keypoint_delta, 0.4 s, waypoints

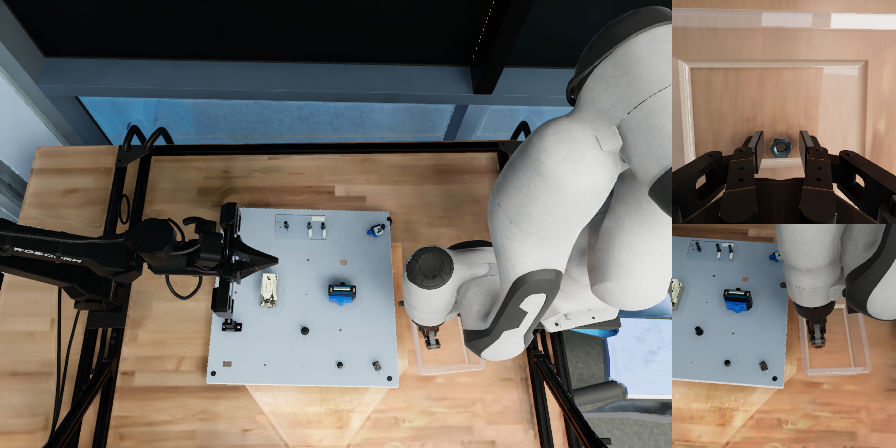R 199 1051 222, 16 99 -6, 8 -7 -99, 33. Camera 1080, 1 92 39, 100 -1 0

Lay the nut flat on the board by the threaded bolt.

R499505499504497469498502534
